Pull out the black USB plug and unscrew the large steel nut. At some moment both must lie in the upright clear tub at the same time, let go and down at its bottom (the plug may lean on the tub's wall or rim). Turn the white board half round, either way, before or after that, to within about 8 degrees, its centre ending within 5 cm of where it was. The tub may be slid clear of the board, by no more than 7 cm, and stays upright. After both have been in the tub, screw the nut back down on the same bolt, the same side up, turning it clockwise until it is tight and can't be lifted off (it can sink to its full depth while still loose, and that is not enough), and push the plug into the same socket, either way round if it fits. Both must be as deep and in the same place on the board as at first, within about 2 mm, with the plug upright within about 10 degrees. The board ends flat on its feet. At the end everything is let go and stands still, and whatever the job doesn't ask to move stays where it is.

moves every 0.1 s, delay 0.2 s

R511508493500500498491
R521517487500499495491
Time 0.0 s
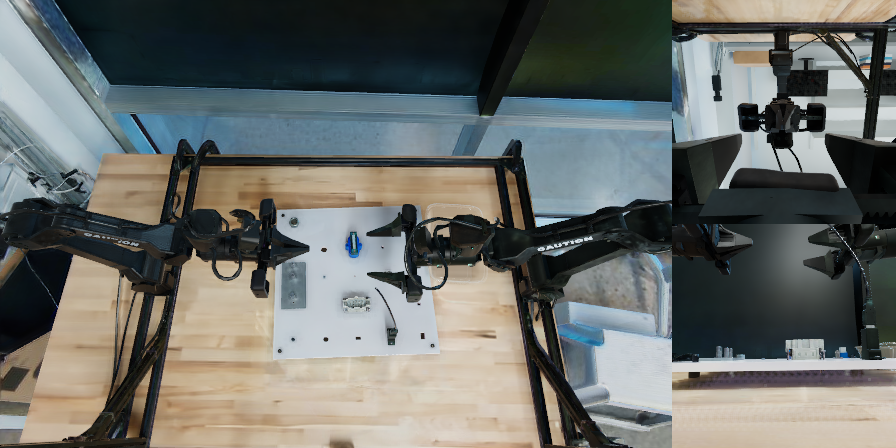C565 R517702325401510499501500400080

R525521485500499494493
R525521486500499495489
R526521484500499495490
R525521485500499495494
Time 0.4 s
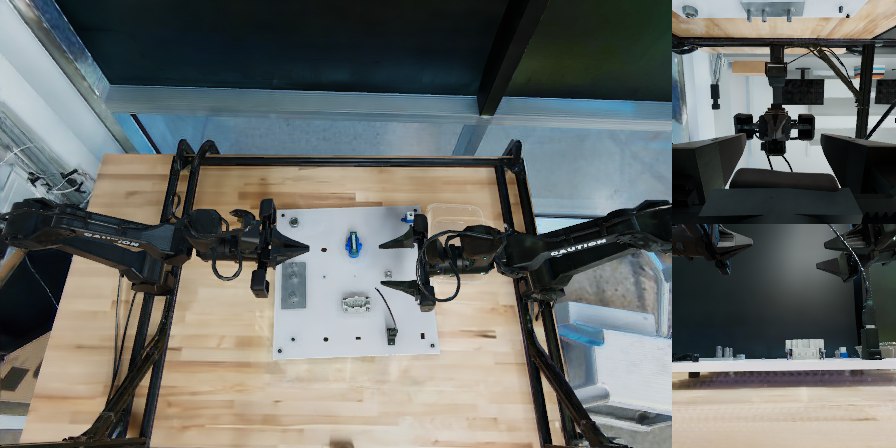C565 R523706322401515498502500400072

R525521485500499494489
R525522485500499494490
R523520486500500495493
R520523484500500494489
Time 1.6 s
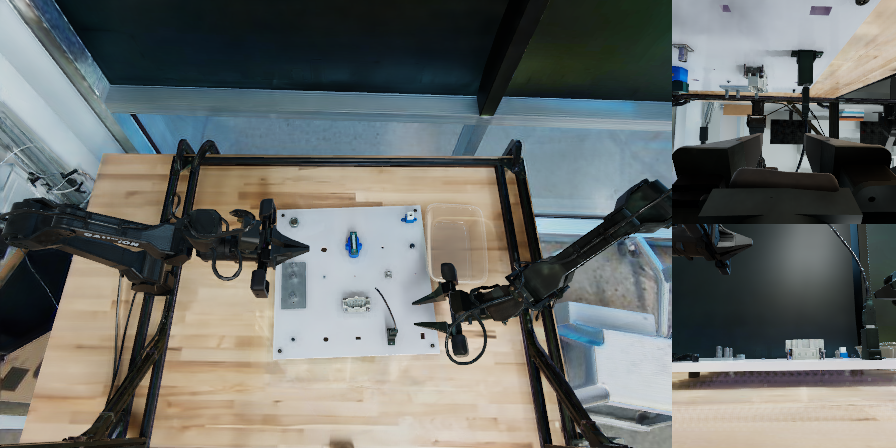C565 R543732303407537496506502400039

R495510493500500498500
R496508495500500498500
R496507496500500498500
R497505496
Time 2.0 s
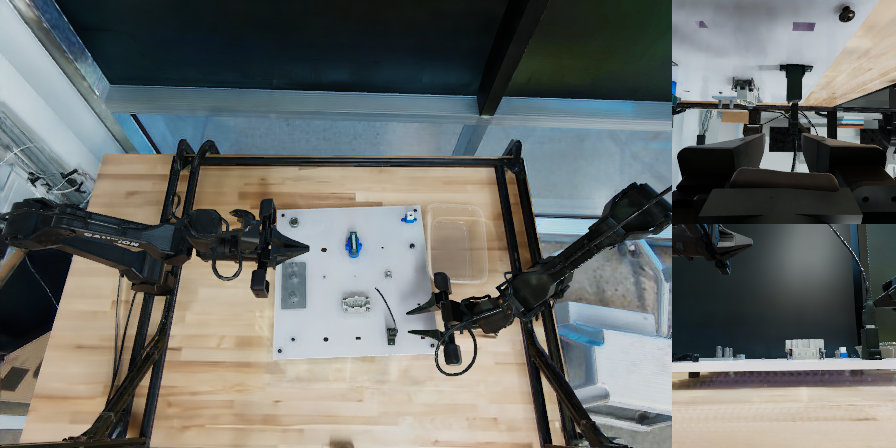C565 R540736299409540496506502400034

R497505496499500498500
R497505496
R497505497
R498504497500500499500
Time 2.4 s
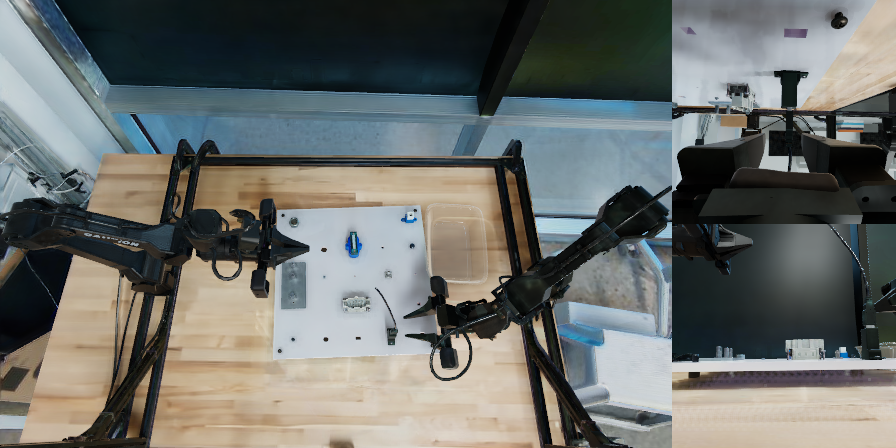C565 R539738298409542496505502400034

R499502499
hold
hold
hold
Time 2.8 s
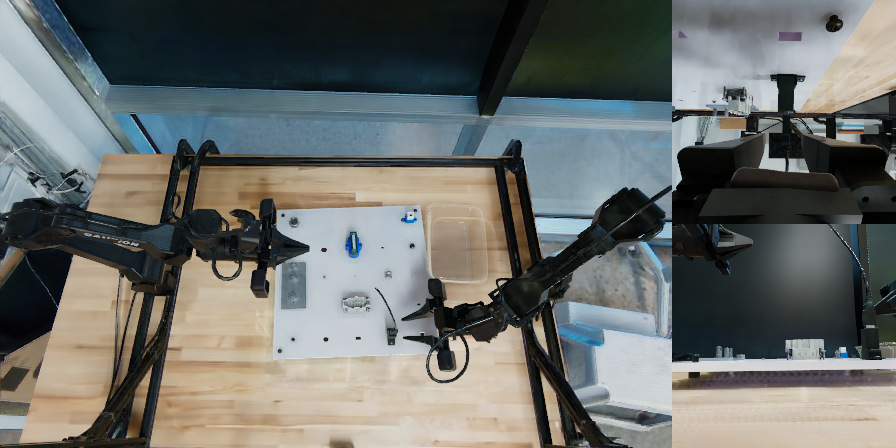C565 R538739297410543496505502400034

R495503499
R490505498
R489505498
R493504499
R495503500
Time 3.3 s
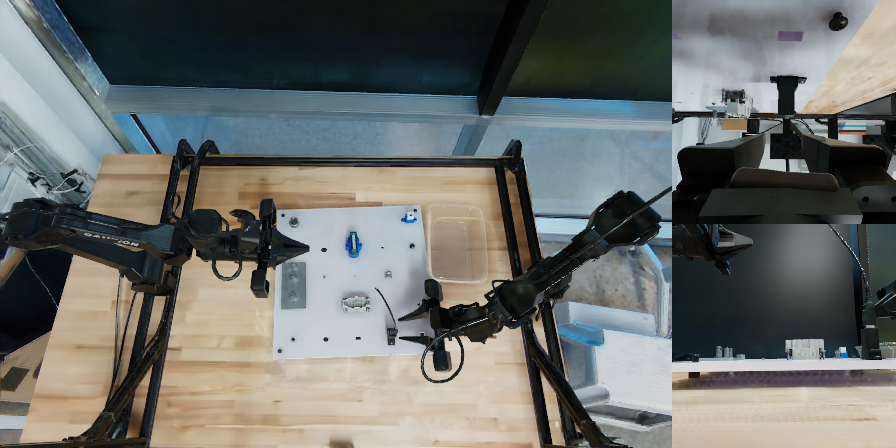C565 R536741297410543496505501400034

R495503500
R494503499
R494503499
R494503499
